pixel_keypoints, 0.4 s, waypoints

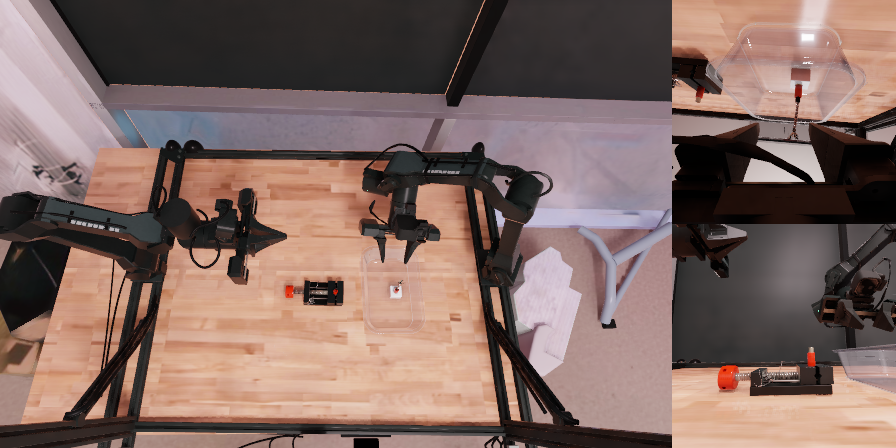R 142 83 973, -10 95 28, 99 8 11, 52. Camera 1017, 5 -41 -91

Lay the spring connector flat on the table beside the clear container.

R556500502546571513571564514
